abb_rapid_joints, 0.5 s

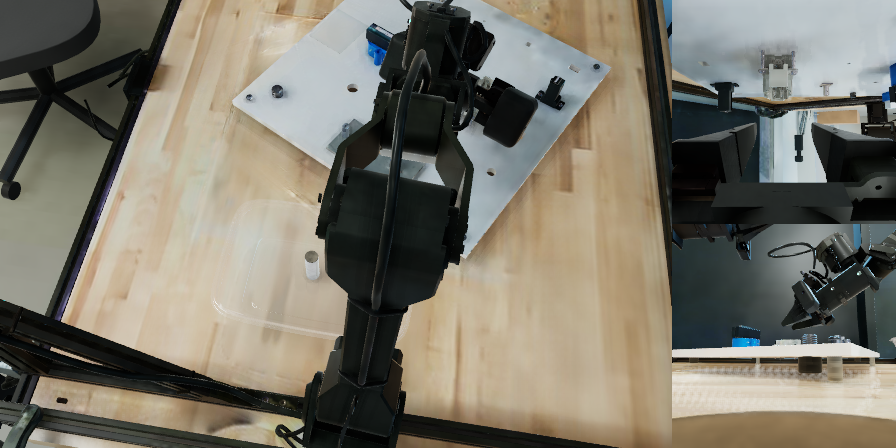R joints -4 99 46 22 19 12, 448 -92 100, 78 -39 -50, 45 89 1, 53. Camera -115 2 709, 47 7 -88, 15 -99 1
MoveAbsJ [-4.4,99.3,45.9,22.0,19.2,12.1], vmax, fine, tool0;
g_MoveTo 53.2;

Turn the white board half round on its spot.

MoveAbsJ [-4.9,102.6,48.0,21.3,20.1,13.3], vmax, fine, tool0;
g_MoveTo 52.6;
